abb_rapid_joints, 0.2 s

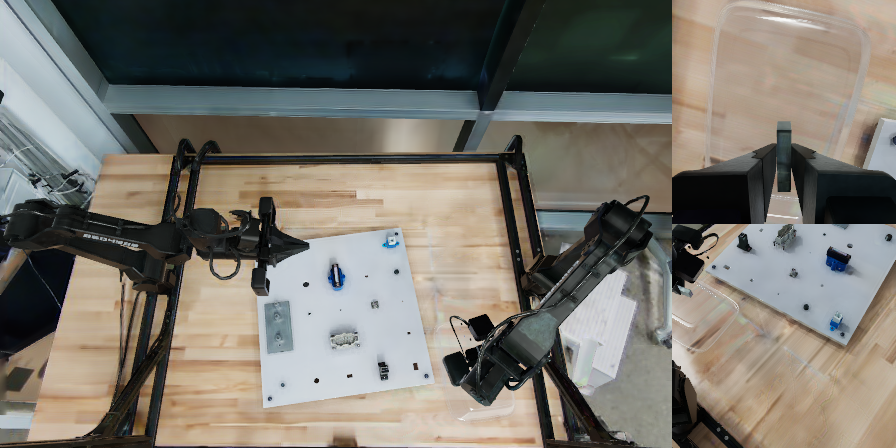R joints 48 89 58 -58 0 120, 172 194 80, 1 1 -100, 95 31 1, 10. Camera 465 308 1047, 2 -41 -91, -100 -1 -2
MoveAbsJ [48.1,88.9,57.7,-58.2,0.0,120.2], vmax, fine, tool0;
g_MoveTo 9.9;

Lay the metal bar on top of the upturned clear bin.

MoveAbsJ [49.1,89.2,57.5,-57.7,0.0,120.9], vmax, fine, tool0;
g_MoveTo 0.5;
